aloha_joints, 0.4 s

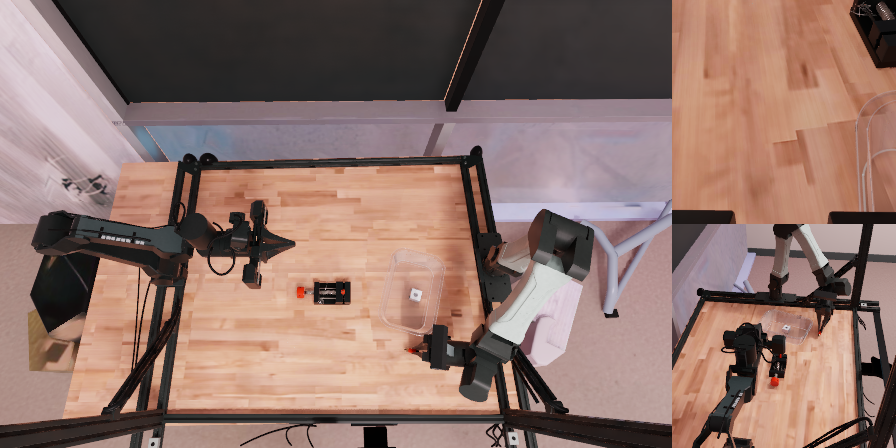R joints 63 97 45 -15 52 61, 241 225 33, 81 -15 -57, -17 -98 2, 8. Camera 452 314 1067, -1 -39 -92, -100 1 0
[1.092, 1.700, 0.782, -0.258, 0.908, 1.063, 0.11]

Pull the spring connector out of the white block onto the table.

[1.096, 1.769, 0.771, -0.167, 0.912, 1.069, 0.00]
